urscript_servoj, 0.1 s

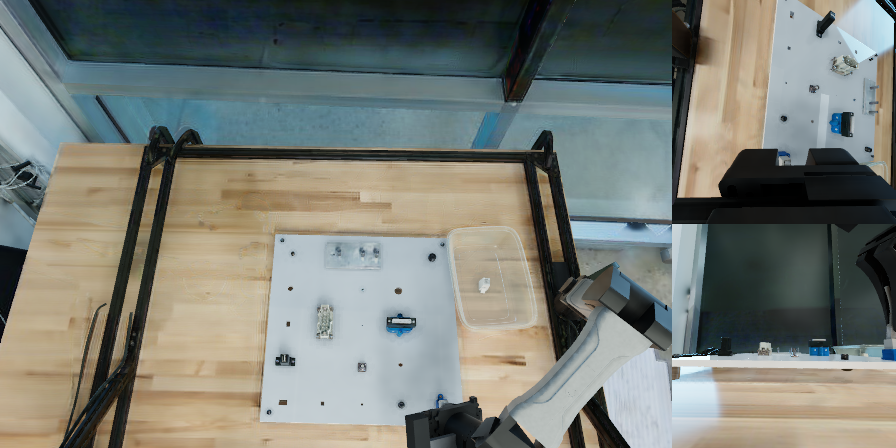R joints 47 114 91 -67 30 37, 278 211 85, 37 -33 -87, 9 -92 39, 6. Camera 484 285 1009, 0 -42 -91, -100 -2 1
servoj([0.8246, 1.9920, 1.5956, -1.1652, 0.5193, 0.6535])
rq_move(233)

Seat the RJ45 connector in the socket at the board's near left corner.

servoj([0.8360, 1.9891, 1.5925, -1.1324, 0.5091, 0.6845])
rq_move(255)
